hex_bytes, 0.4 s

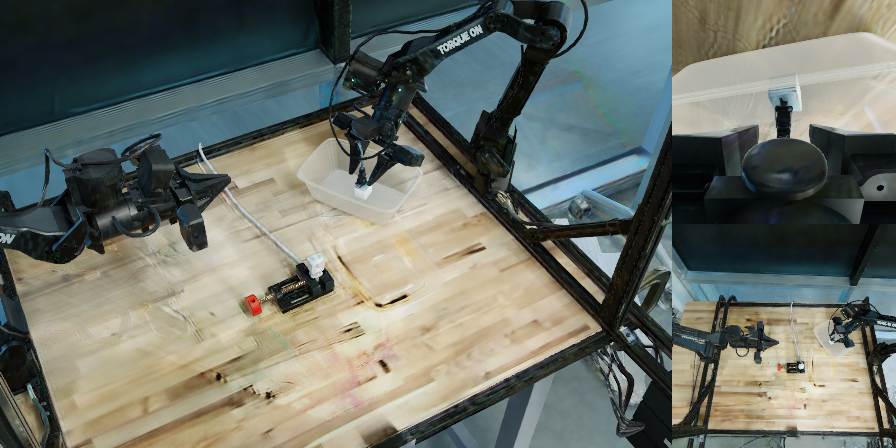R 53 981 1106, -39 82 -41, 74 1 -68, 43. Camera 1034, 0 71 70, 100 0 0

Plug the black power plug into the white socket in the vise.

7FB80081B8078077F37A9
